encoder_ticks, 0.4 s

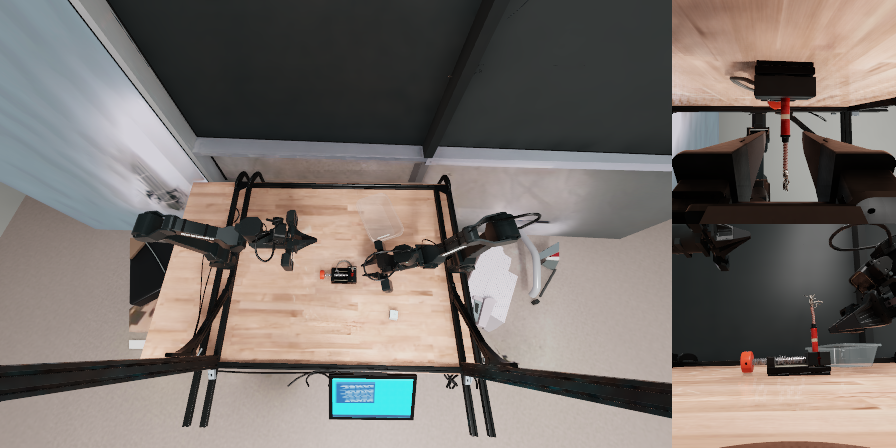R joints 7 89 18 46 -1 1, 367 44 79, 90 11 -42, -12 99 1, 32. Camera 460 315 1058, 2 -42 -91, -100 -3 -1
2123,3065,2255,2571,2040,2055,32

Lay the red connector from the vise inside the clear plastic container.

2124,3120,2293,2587,2040,2056,32
